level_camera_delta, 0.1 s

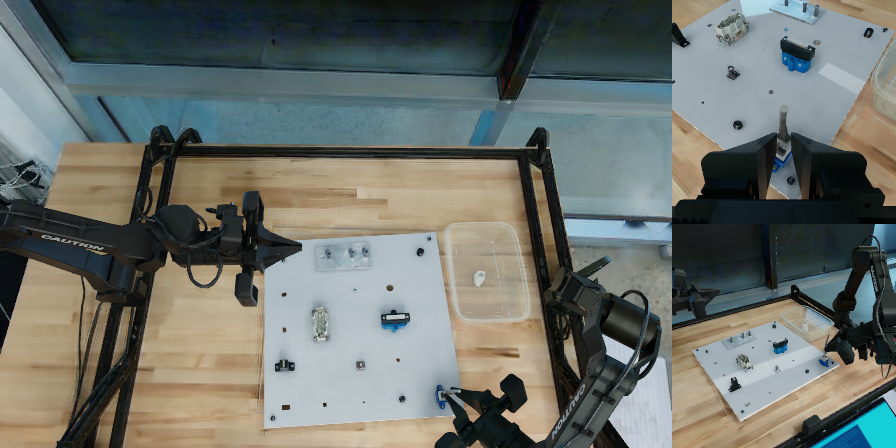R 208 929 99, -50 60 62, 79 2 62, 13. Camera 1028, 0 90 43, 100 0 0

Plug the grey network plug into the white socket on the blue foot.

R498505499507502498487
